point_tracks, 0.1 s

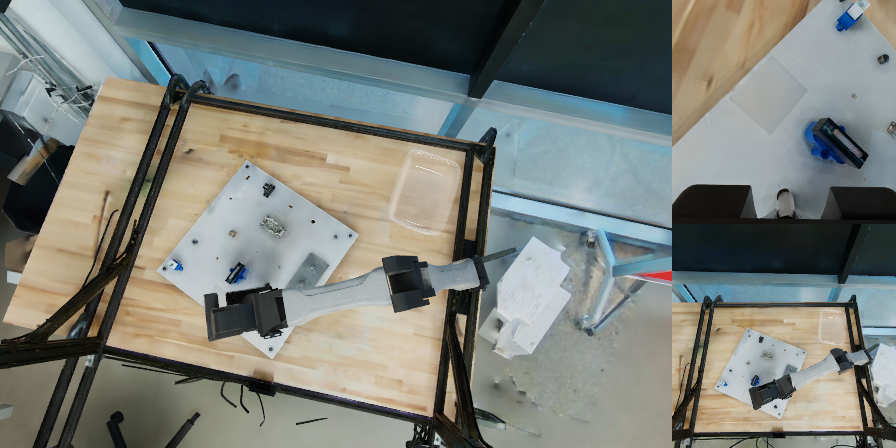R -182 173 861, -45 -1 90, -8 -100 -5, 13. Camera 945, 0 -25 -97
0: (276.3, 305.1, 0.754)
1: (262.7, 301.2, 0.862)
2: (261.4, 287.9, 0.860)

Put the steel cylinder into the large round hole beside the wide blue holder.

0: (276.6, 304.2, 0.751)
1: (262.2, 298.1, 0.859)
2: (261.4, 290.1, 0.858)
